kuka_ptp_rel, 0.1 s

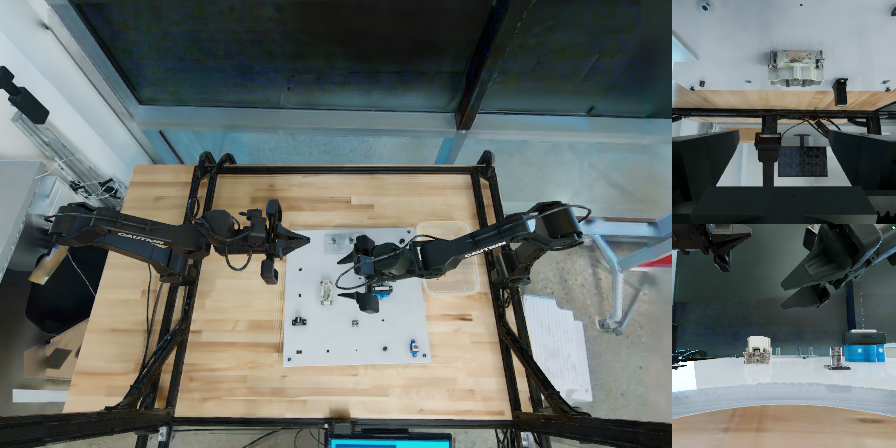R joints 7 94 50 13 5 2, 460 41 131, 85 2 -52, -3 100 -1, 80. Camera 464 313 1027, 1 -43 -90, -100 -2 -1

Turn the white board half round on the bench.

PTP_REL {A1 0.18, A2 0.91, A3 0.86, A4 -0.90, A5 -0.08, A6 0.09}
